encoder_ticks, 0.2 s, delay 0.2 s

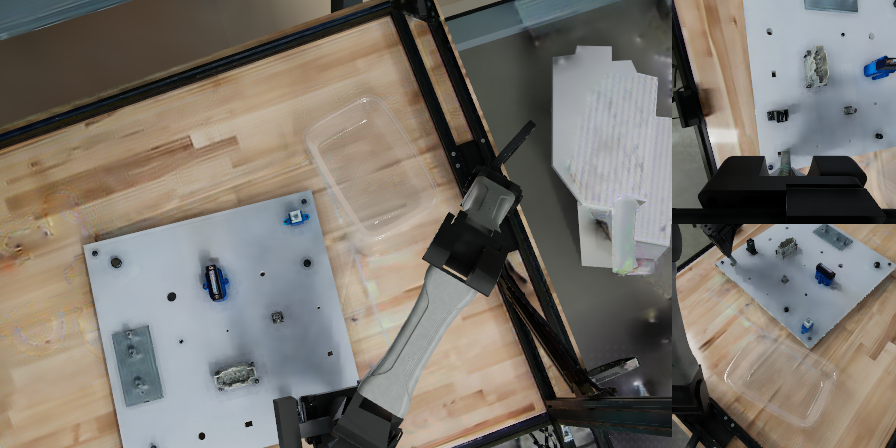R joints 40 123 108 -71 21 49, 332 235 80, 28 -23 -93, -20 -96 18, 14. Camera 349 219 1442, -7 -18 -98, -94 34 0
2498,3453,3282,1241,2284,2601,14

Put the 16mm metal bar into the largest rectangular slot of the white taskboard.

2499,3456,3264,1262,2284,2601,0
